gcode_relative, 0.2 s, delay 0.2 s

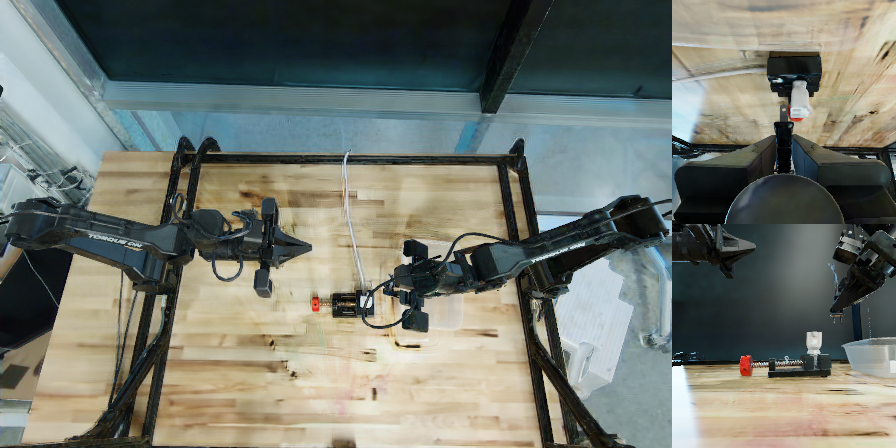R 368 43 125, 69 -7 -72, 6 100 -4, 12. Camera 477 303 1040, 1 -41 -91, -100 -2 0

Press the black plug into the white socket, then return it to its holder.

G91 G1 X11.0 Y3.5 Z0.7 A-0.3 B-0.2 C1.2 S0.0
